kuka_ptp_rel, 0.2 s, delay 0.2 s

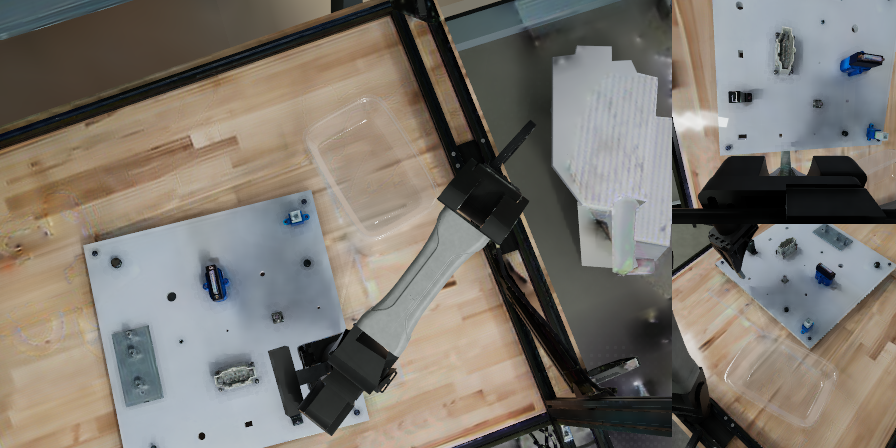R joints 32 109 91 -68 16 34, 300 162 100, 21 -19 -96, -7 -98 18, 14. Camera 349 219 1442, -7 -18 -98, -94 34 0

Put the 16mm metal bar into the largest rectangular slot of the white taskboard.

PTP_REL {A1 1.08, A2 3.28, A3 4.06, A4 -1.25, A5 0.88, A6 1.60}
GRIP(0.0)
